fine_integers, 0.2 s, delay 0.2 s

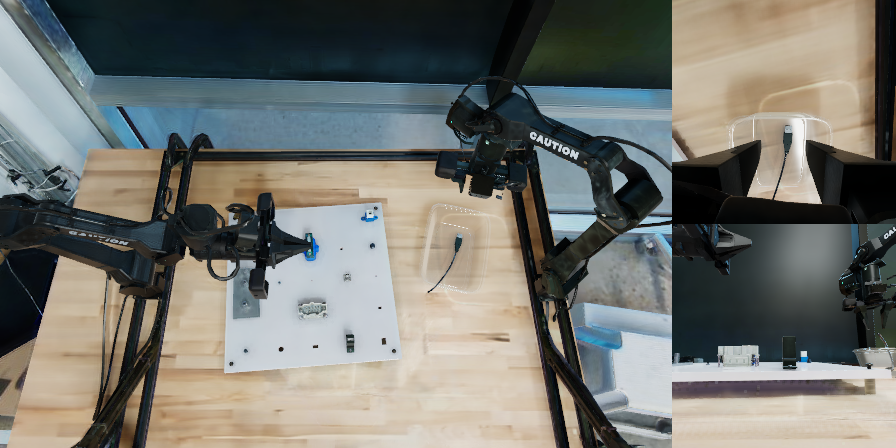R 177 -199 138, 1 10 -99, -97 24 2, 39. Camera 486 304 1036, 0 -42 -91, -100 1 0
17663,-19876,13778,-18865,24213,1165,3903

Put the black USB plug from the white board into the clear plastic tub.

done
